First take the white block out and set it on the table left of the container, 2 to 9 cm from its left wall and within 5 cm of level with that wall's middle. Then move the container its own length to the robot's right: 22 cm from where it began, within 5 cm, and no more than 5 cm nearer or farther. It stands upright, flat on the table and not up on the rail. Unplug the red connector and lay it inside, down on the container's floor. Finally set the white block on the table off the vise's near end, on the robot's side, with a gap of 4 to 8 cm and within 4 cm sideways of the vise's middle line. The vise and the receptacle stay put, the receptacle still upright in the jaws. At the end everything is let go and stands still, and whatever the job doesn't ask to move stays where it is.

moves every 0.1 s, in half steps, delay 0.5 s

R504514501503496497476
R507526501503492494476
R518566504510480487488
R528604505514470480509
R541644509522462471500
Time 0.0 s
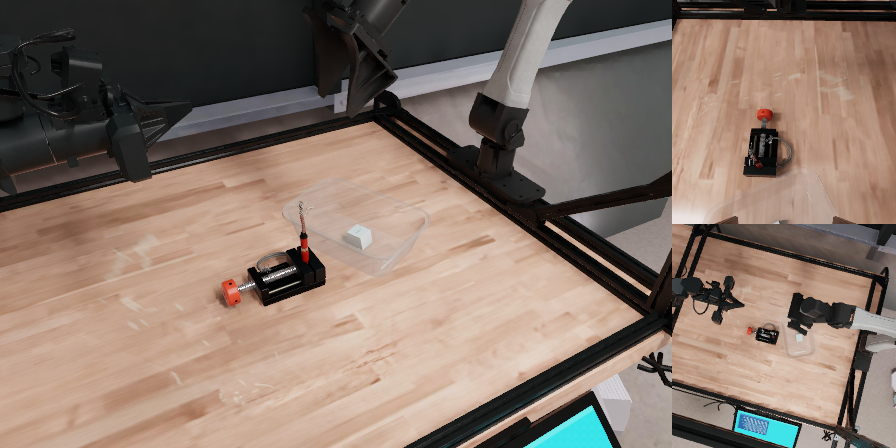C536 R500577426438570464450500587074

R545658514525456469500
R543658508526452470500
R540656508527452473500
R535634507522458480500
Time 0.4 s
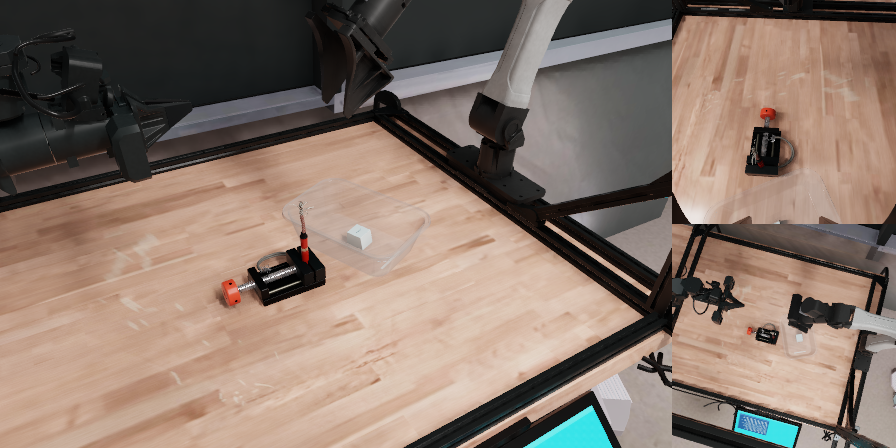C536 R501580425441571462446500584051

R530614507518462484500
R521580504513470490500
R514558500510478493500
R510538498504484496500
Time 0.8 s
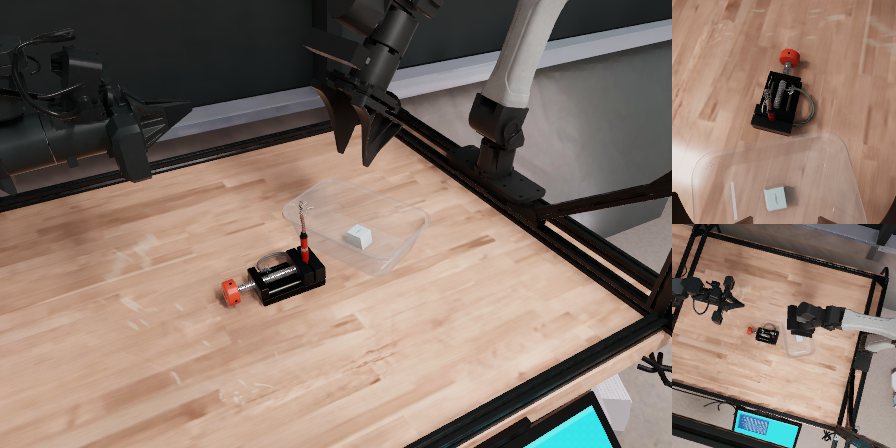C536 R508602427460583462431500572050

R511530500504490496500
R514526503503494494500
R517526503504496493500
R518528504504496490500
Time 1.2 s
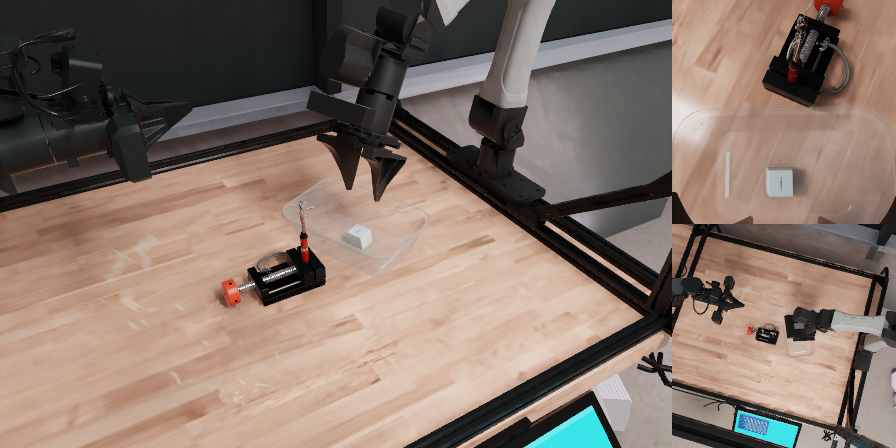C536 R512617429473589465420499560050

R520528505504496490500
R517524505503498491500
R513514504503498494500
R504504501
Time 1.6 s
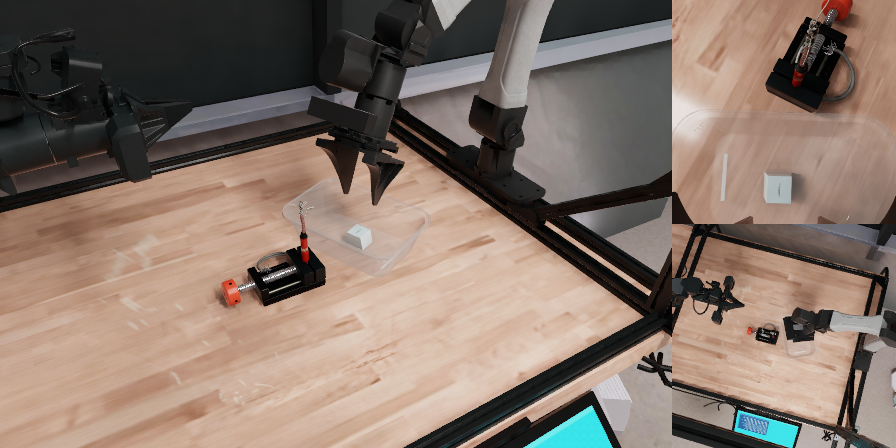C536 R511617428472589464418498557050

hold
hold
hold
hold
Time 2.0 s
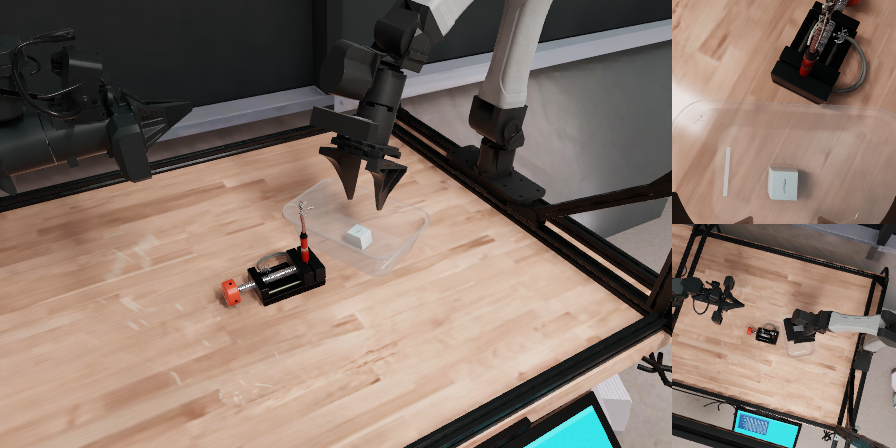C536 R513621429476590465417500556050

R496512496500502500500
R494526492500504500500
R488548486500508500500
R486562483499512501500
R483560483499514501500
R479550485497516506500
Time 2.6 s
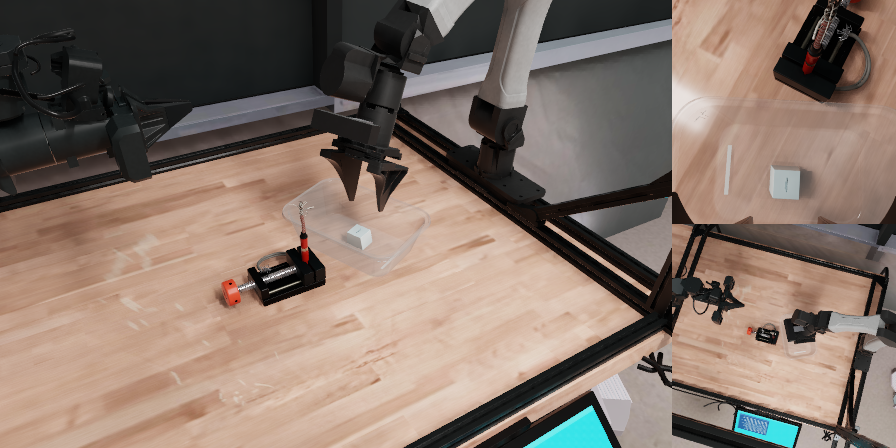C536 R513621429476591465417500556050

R474528486497514509500
R476516490497512509500
R480506495497510509500
R486502497499508507500
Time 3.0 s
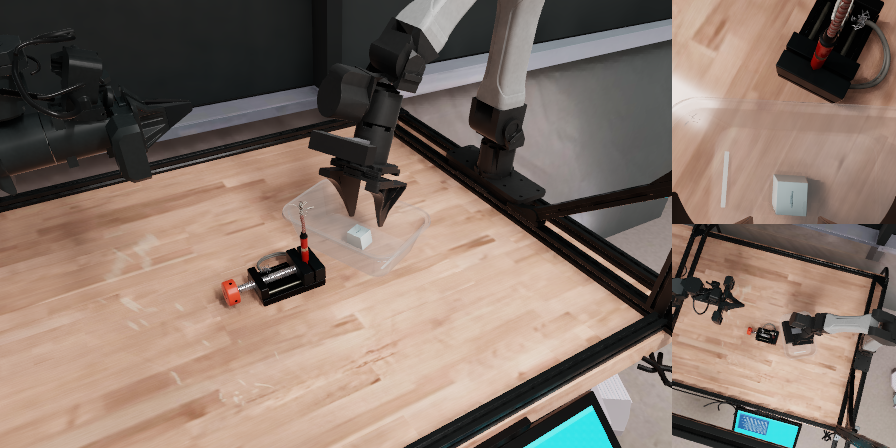C536 R513629427479592466417502556050

R492502500500508506500
R493502502500506503500
R494502503501506501500
R496502504501506501500
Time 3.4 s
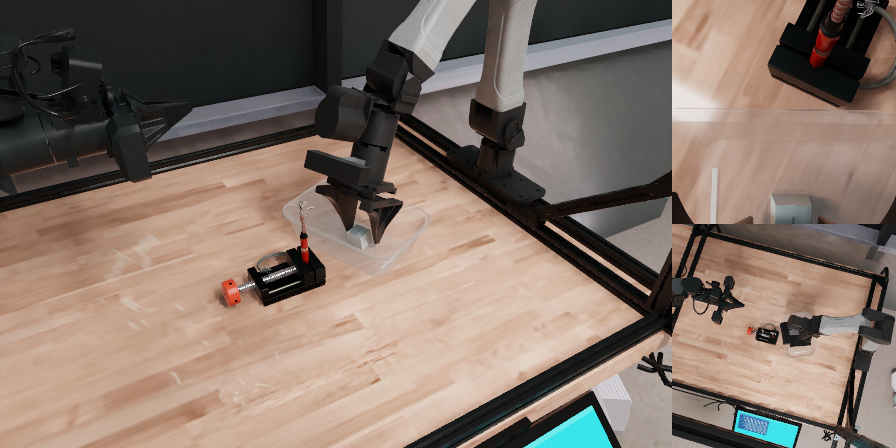C536 R512634426478591466419502559050

R496502504
R497502503
hold
hold
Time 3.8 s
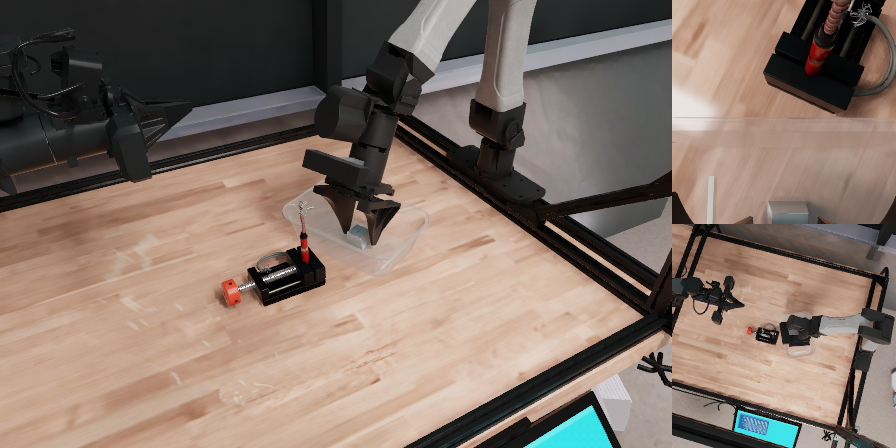C536 R511634425476591466420501560050

hold
hold
R501500501500500500460
R501500501500500500460
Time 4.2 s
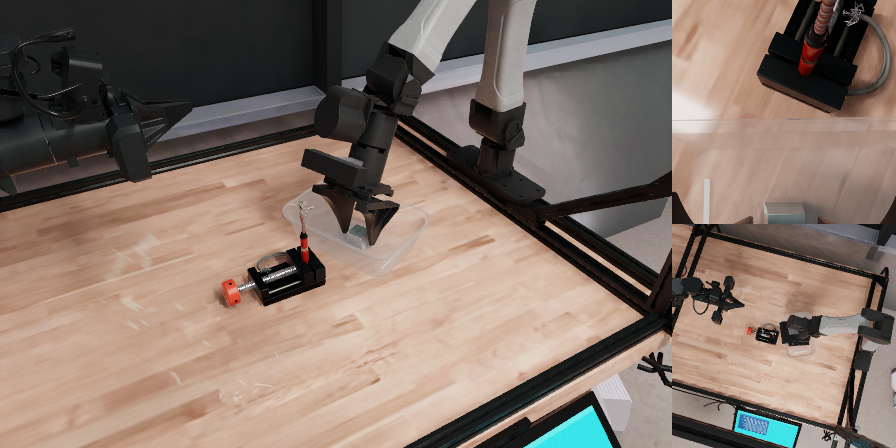C536 R510635425474591467421500561050

R500500500500500500463
R500500500500500500474
R500500500500500500474
R500500500500500500474
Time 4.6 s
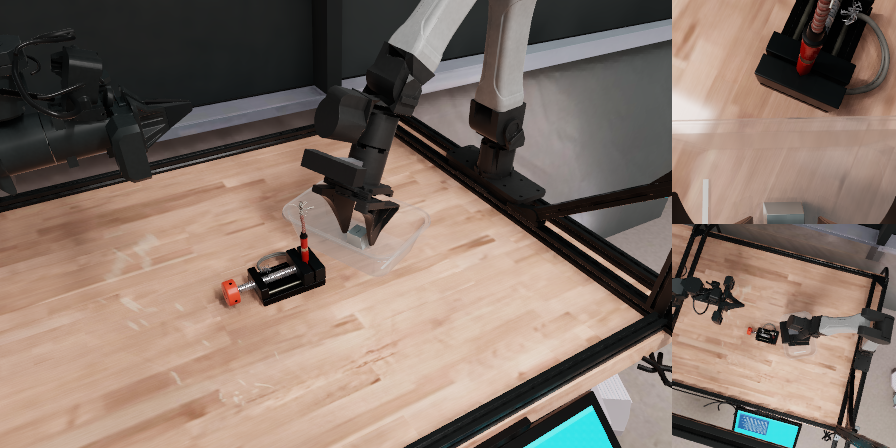C536 R510635426474591467421500562044

R500482500
R500464500
R501416499
R501370499
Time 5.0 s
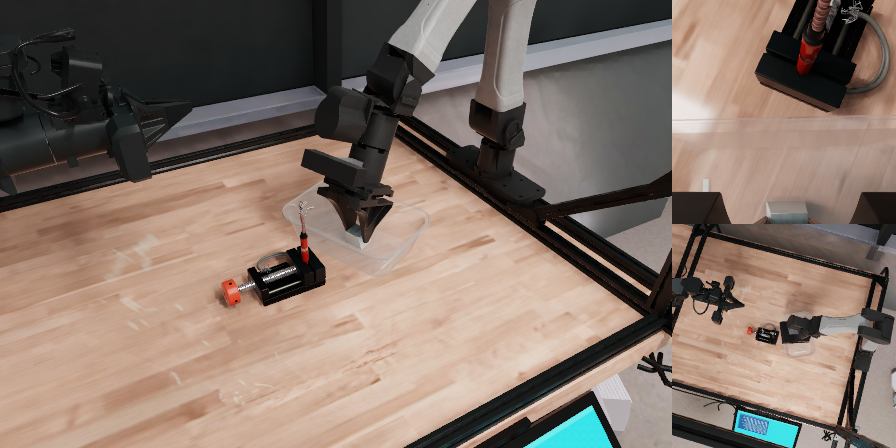C536 R510635426474591467421500562027

R529356467
R566370444497498503490
R621428425500496494490
R645472420504500487490
R640496425506506489490
R629502425504512493490
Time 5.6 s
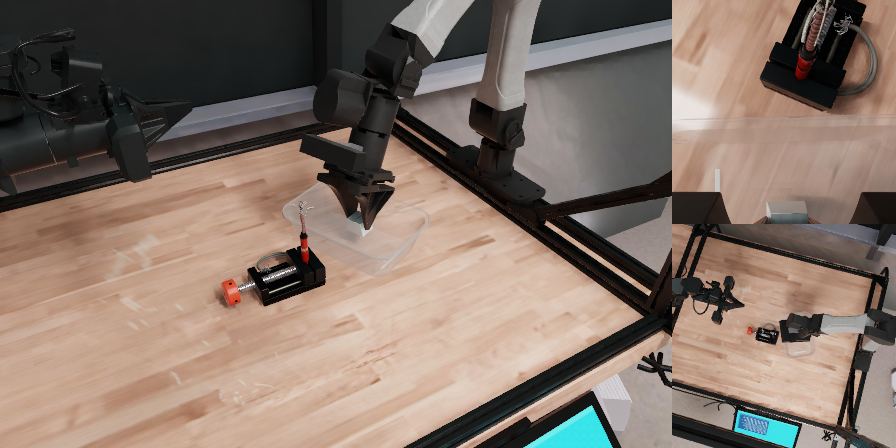C536 R510625425474591467422500562027

R590536448501516496490
R556570468501518499490
R518594490501518499490
R497592494500514503490
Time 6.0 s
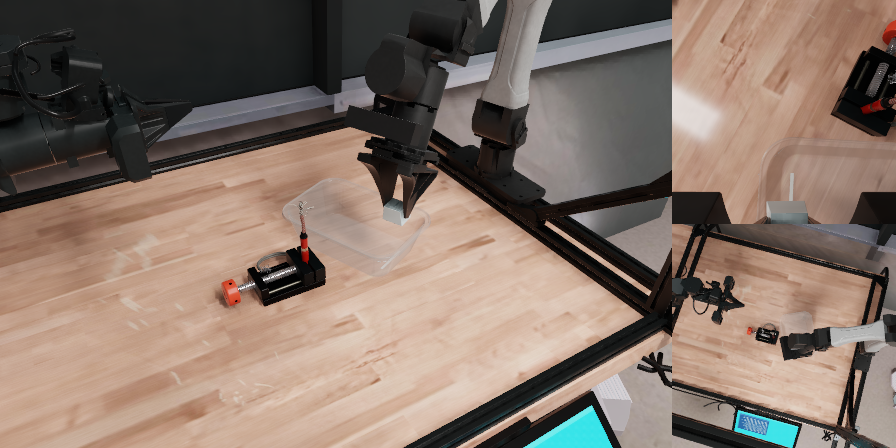C536 R526613410476590463416500555027

R487566482493508504490
R484546471487504507490
R484526468486504506490
R487516473489502506490
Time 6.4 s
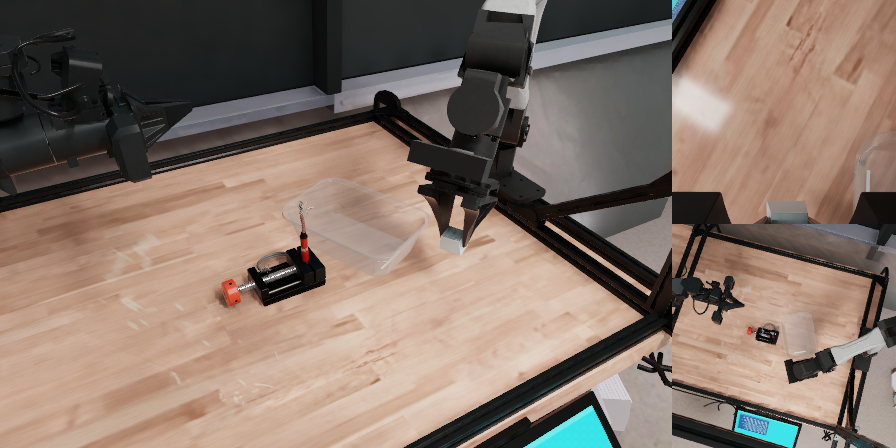C536 R543620401478592466417501555026

R490504479490502504490
R493498485493500504490
R496498493
R497498494
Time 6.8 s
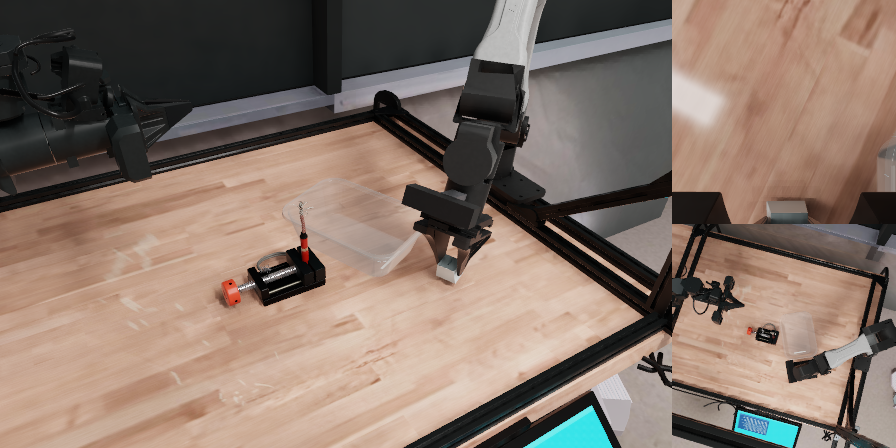C536 R543634403478593470419499559026

R497498497
R497498497
hold
hold
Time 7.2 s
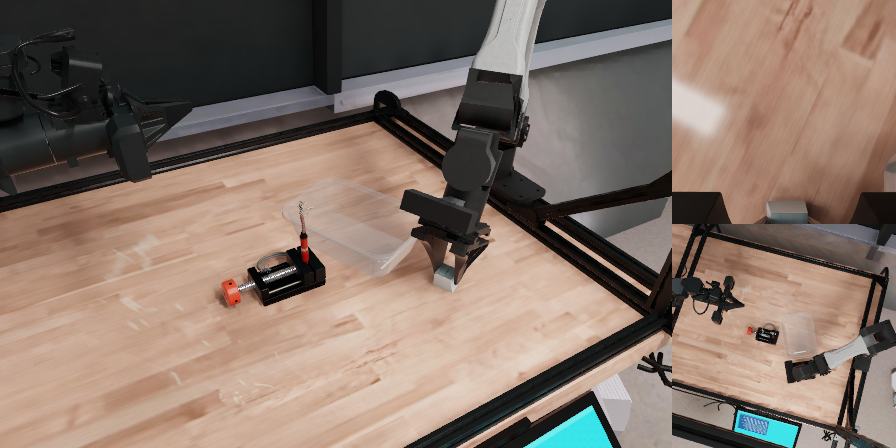C536 R542635401476591467420500559026

hold
hold
R500500500500500500518
R500500500500500500518
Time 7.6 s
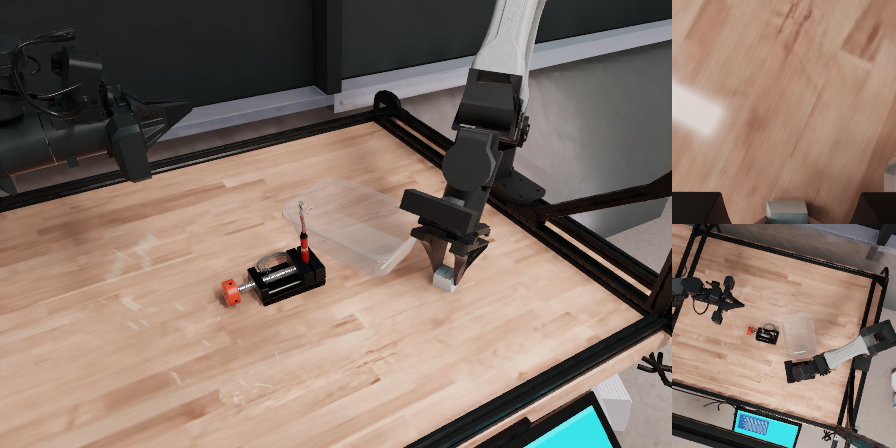C536 R542635401475591467420500559026

R500500500500500500517
R500500500
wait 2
R500482500
R500464500
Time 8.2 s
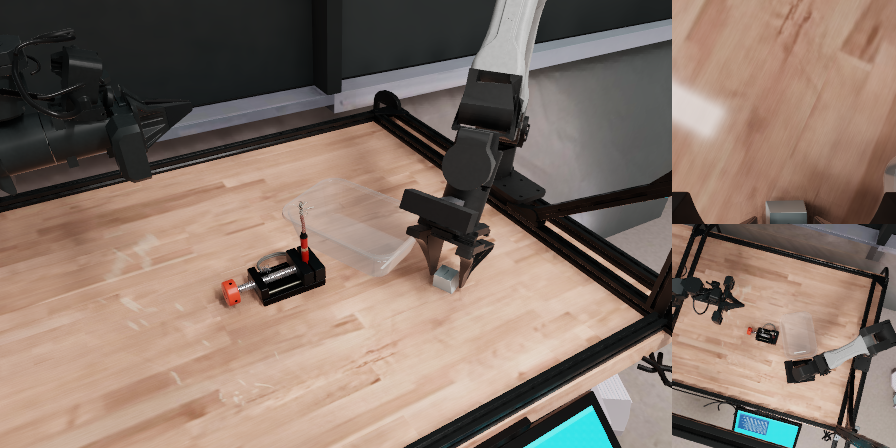C536 R542635400475591466420500559044

R493418510499500507500
R483372517497500517500
R459374536493498538500
R443404559495496557500
R450458571505496552500
R461496568510496541500
R471500536509496525500
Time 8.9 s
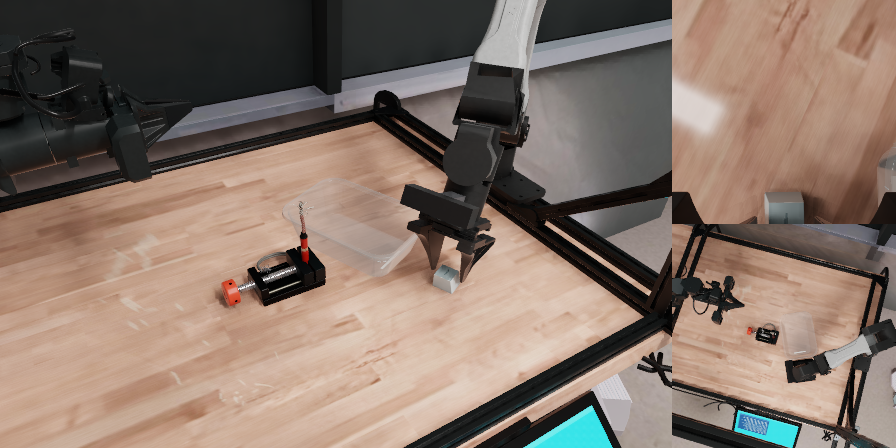C536 R542631402474591467420499560044

R478490512502496518500
R483482497497498511500
R487482496494498509500
R493486499497500506500
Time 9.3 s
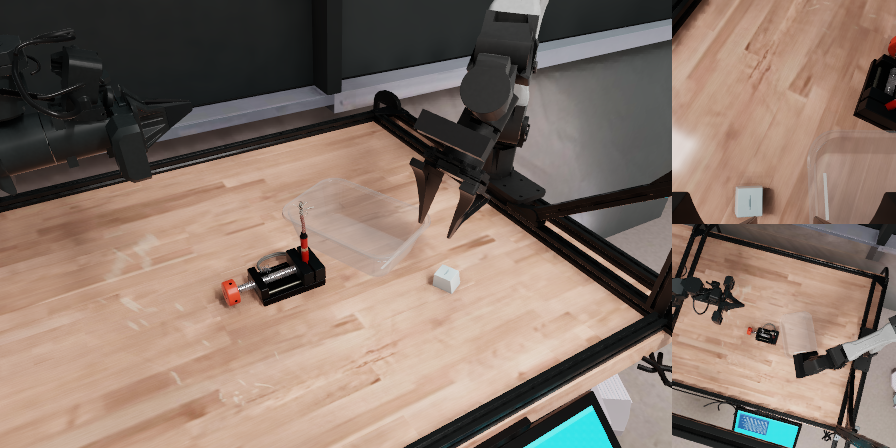C536 R536617408455580461421484559044

R493488499
R494492500
R497494500
R497496500
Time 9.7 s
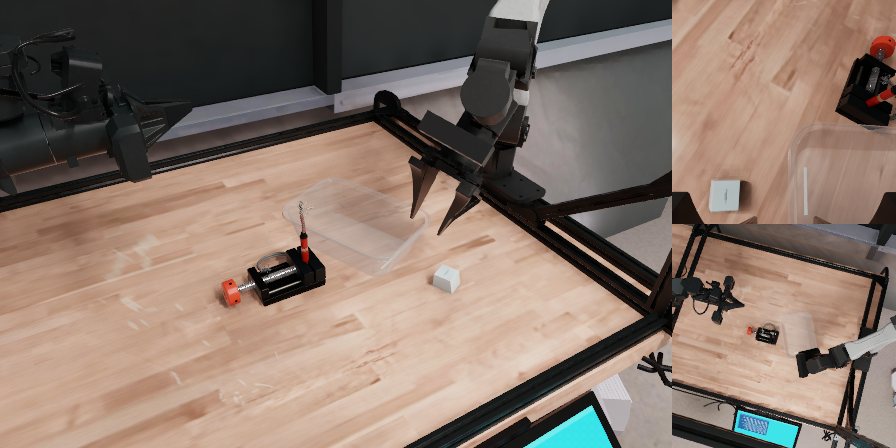C536 R534618411450578463421476557044

hold
hold
hold
hold
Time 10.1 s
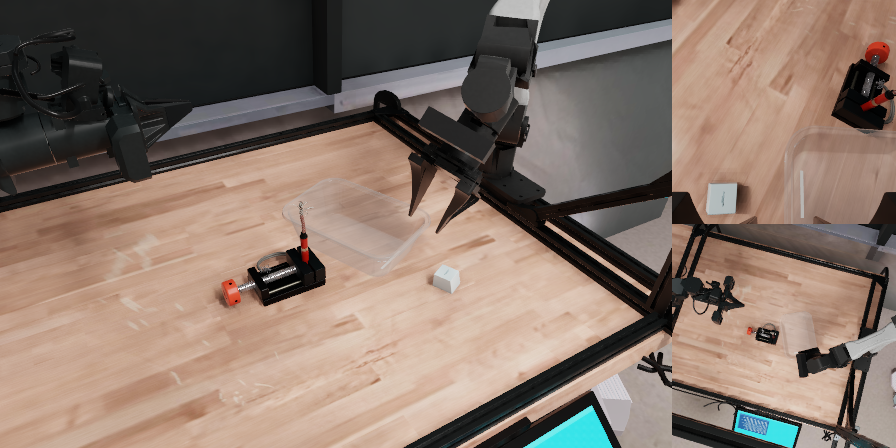C536 R533616410448577463422475557044

R494516497
R489532497
R480554497
R480574497
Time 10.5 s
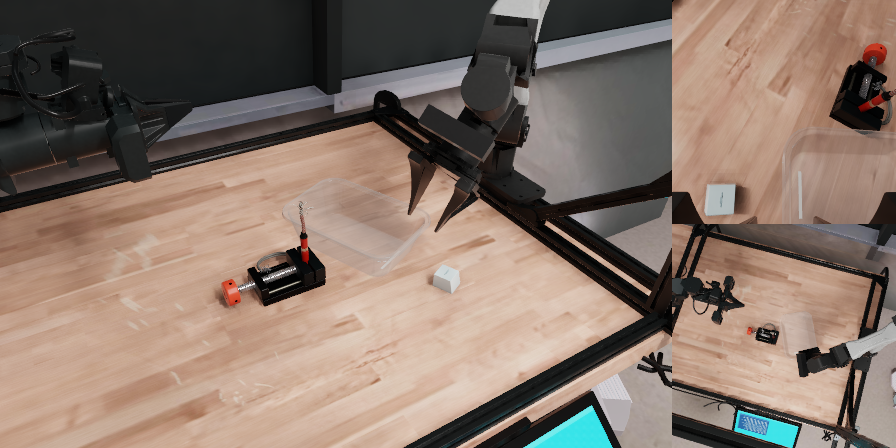C536 R533616411448577463422475557044

R484566496
R490546487
R494520483494496500500
R497510483494496500500
R503510491
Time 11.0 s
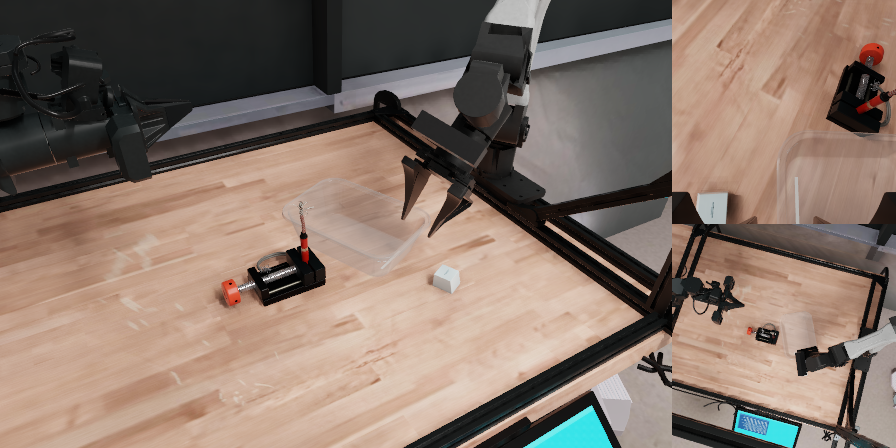C536 R530620411446576463423474559044

R506514497
R508516500503496494500
R509518503503496494500
R509516503503498494500
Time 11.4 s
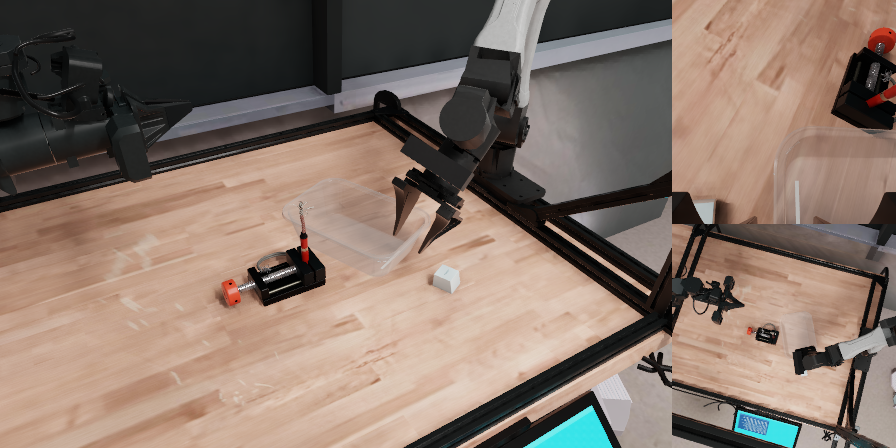C536 R528626411446576464423474559044

R506510503
R503504500
hold
hold
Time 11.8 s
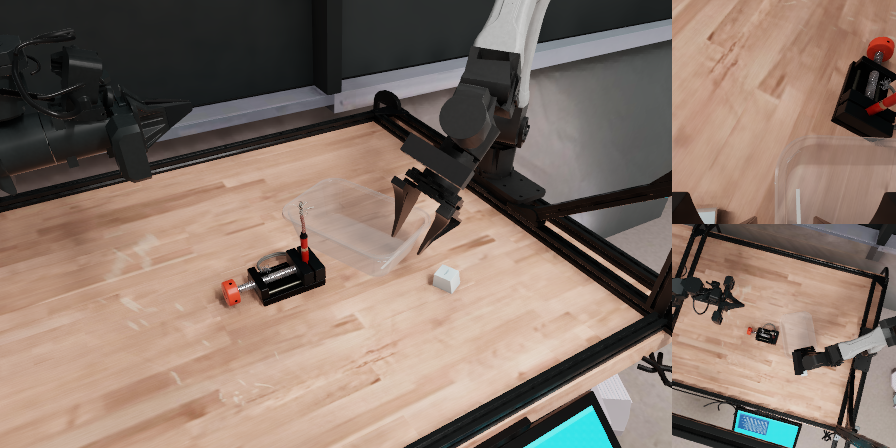C536 R527626409446575462423475559044

hold
R500500500500500500460
R500500500500500500460
R500500500500500500470
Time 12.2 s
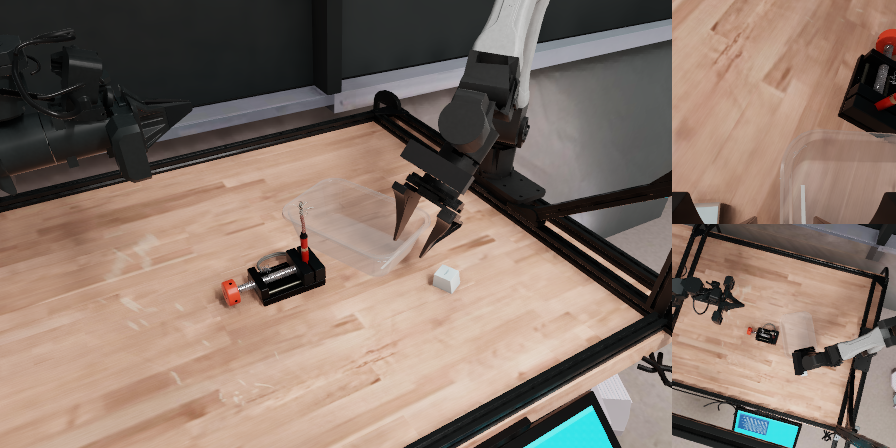C536 R528627410448577462422475558044

R500500500500500500492
R500500500500500500493
R500498500500500500493
R500500500500500500493
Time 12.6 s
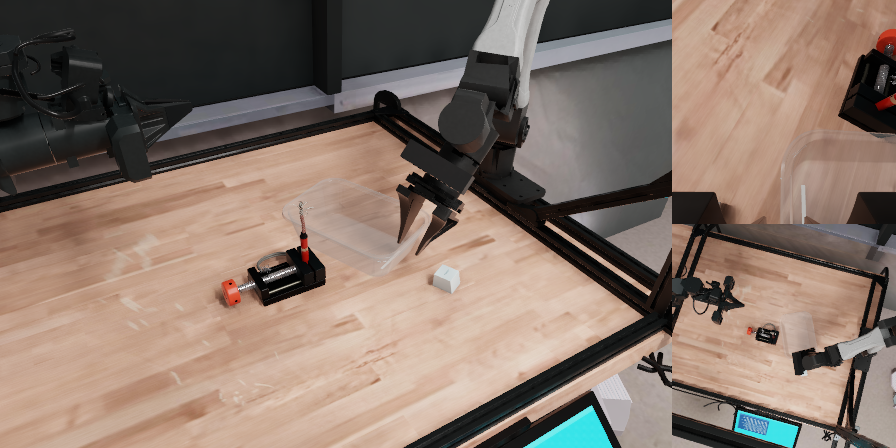C536 R528627410448577462422475558019

R496486507
R492476517
R472468554
R455462587
R441472618503496503493
R442490634507490501493
R449504629510484498493
R454506619510480498493
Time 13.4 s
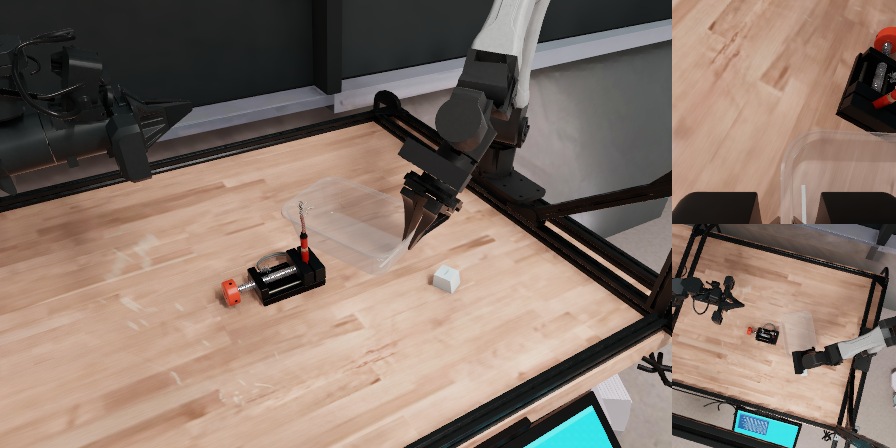C536 R527627411448577463422476559007

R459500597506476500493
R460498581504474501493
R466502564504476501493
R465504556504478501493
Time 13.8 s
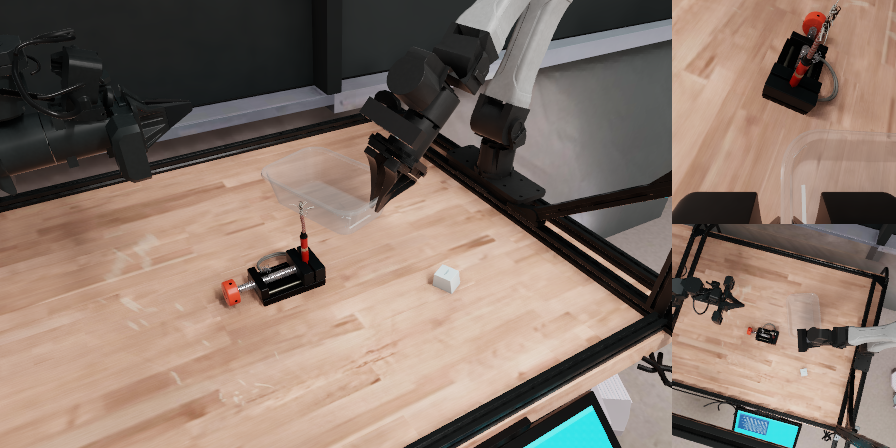C536 R515622431444576466428477566007

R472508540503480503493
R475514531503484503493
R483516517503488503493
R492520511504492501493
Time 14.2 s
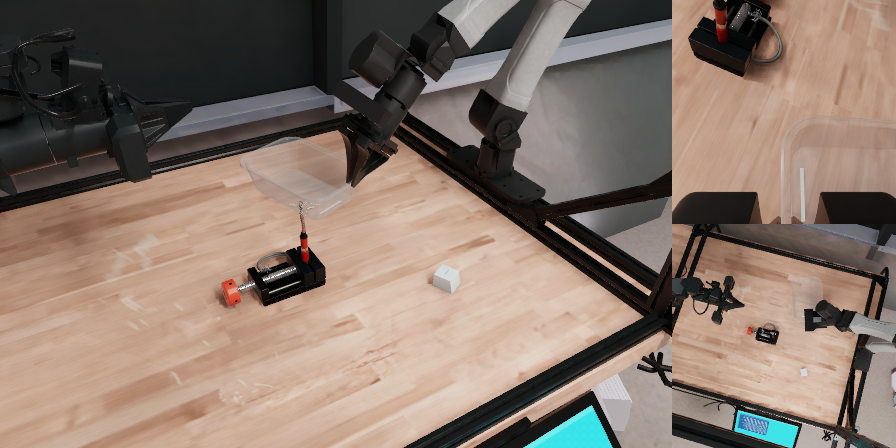C536 R507624450445577467428477565007

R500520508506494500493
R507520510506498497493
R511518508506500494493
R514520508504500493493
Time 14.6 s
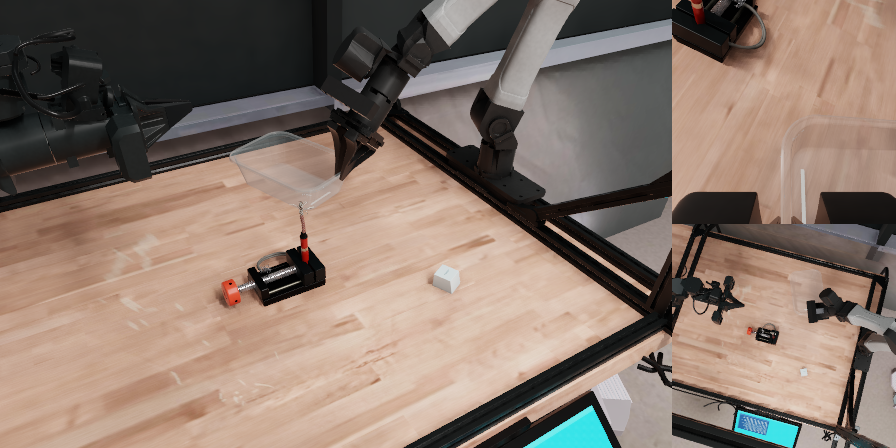C536 R502625457447576462424477561007

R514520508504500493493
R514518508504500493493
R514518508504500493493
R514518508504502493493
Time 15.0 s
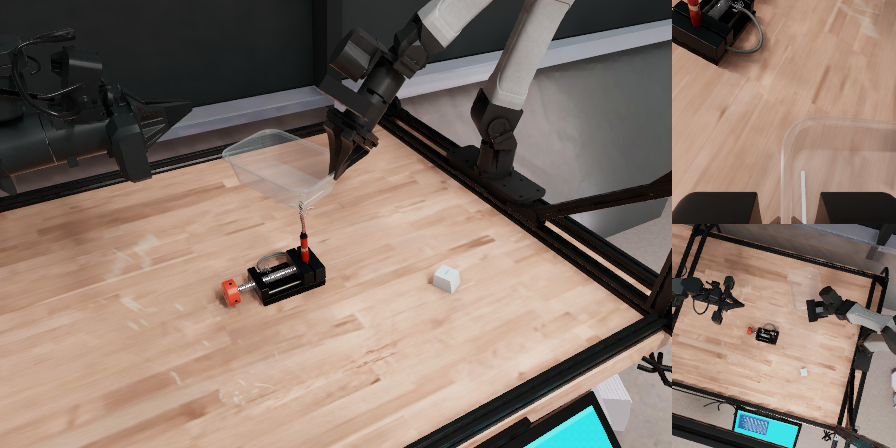C536 R500625457445574461423474558007

R514518508504502493527
R514518508504502493527
R514518508504502493524
R507504504
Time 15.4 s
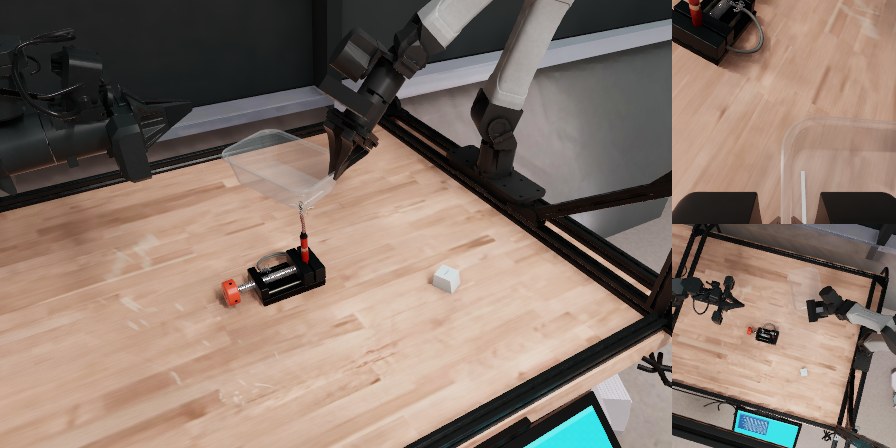C536 R500625457445574461423474558007

R496492501
R493490499
R493490499
R496474496499498504500
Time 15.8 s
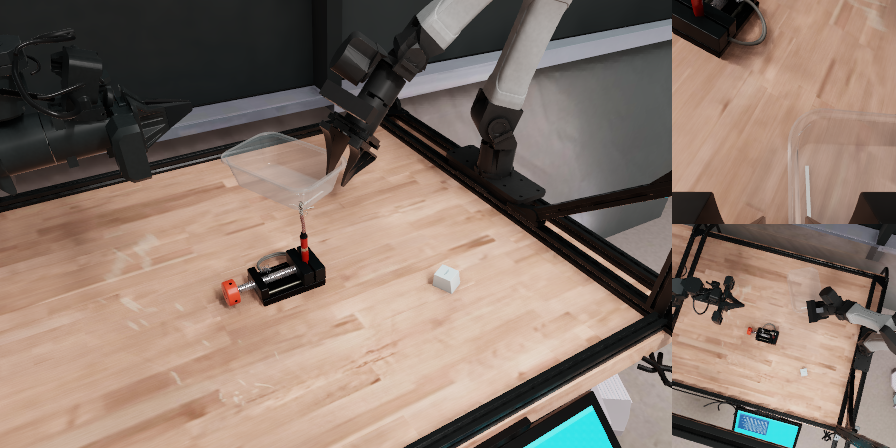C536 R502627458448576462422476558033

R499458496496498507500
R504416482487496513500
R504382467479496519500
R502394415462500519500
